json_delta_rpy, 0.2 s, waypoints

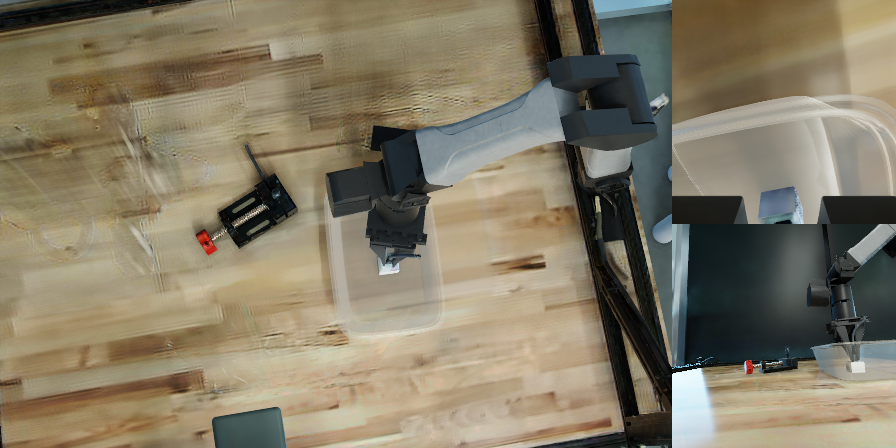R 315 79 39, 5 16 -99, -96 29 0, 8. Camera 428 317 1558, -3 -19 -98, -99 16 0

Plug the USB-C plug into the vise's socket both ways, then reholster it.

{"arm": {"position": {"x": 2.1, "y": 0.0, "z": 9.2}, "rotation": {"roll": 0.0, "pitch": -2.0, "yaw": 0.1}, "grip": 0.00}}
